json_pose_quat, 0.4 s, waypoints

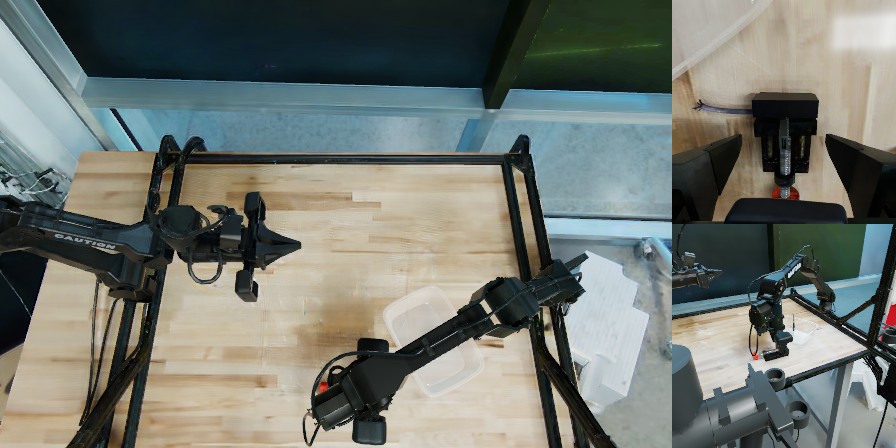R 401 214 49, -7 -2 -100, 8 100 -3, 78. Camera 472 304 1032, 0 -43 -90, -100 0 0
{"arm": {"position": [0.401, 0.214, 0.049], "rotation": [0.033, -0.041, -0.999, 0.012], "gripper": 0.078}}

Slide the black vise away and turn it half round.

{"arm": {"position": [0.396, 0.214, 0.023], "rotation": [0.048, -0.040, -0.998, 0.012], "gripper": 0.079}}
